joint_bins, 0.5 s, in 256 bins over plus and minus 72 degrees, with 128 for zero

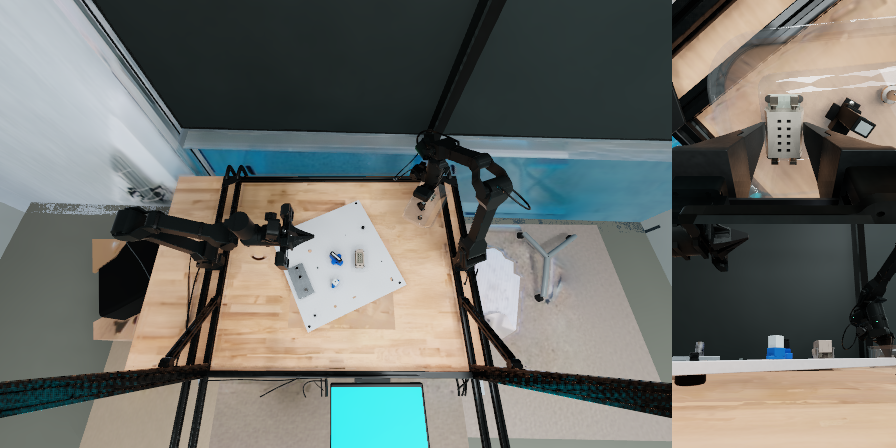R joints -69 110 74 -62 5 -33, 92 -291 38, -13 11 -98, 59 81 1, 33. Camera 459 307 1025, 1 -42 -91, -100 -2 -1

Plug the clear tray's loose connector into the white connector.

128 122 146 104 128 128 0
